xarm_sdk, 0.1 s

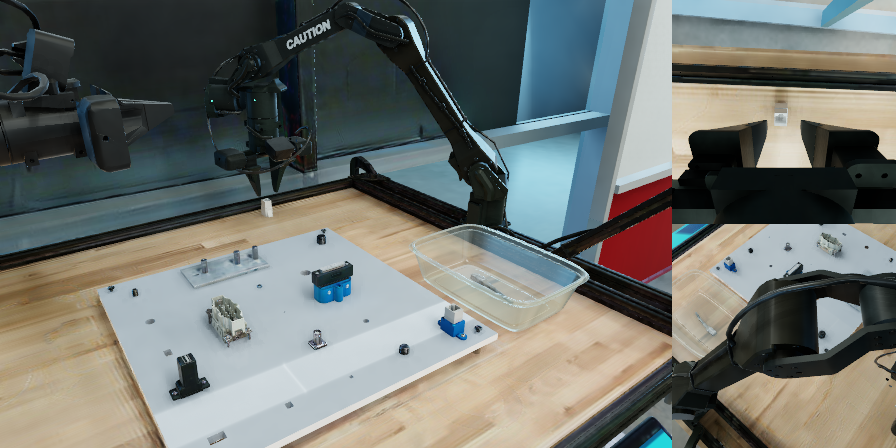R 268 -327 56, -1 0 -100, -100 -4 1, 35. Camera 696 548 396, -52 -76 -40, -83 56 0
arm.set_servo_cartesian([268.2, -327.3, 56.0, 179.6, 0.1, -87.4])
arm.set_gripper_position(369)

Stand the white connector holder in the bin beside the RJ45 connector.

arm.set_servo_cartesian([268.1, -328.3, 43.7, 179.9, -0.5, -87.4])
arm.set_gripper_position(373)
